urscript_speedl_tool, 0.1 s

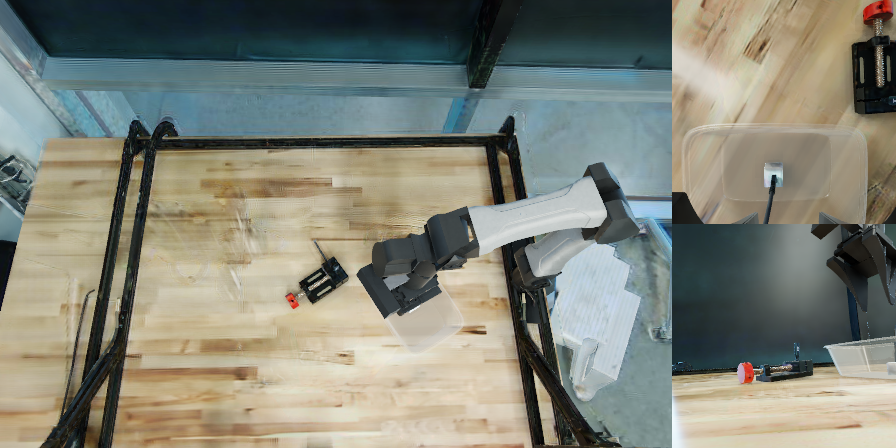R 160 947 275, -24 96 -13, -52 -1 85, 50. Camera 1080, 1 92 39, 100 -1 0

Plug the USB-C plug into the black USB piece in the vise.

speedl(in_tool([-0.009, -0.017, 0.020, 0.08, -0.11, -0.10]), a=5)
rq_move(83)
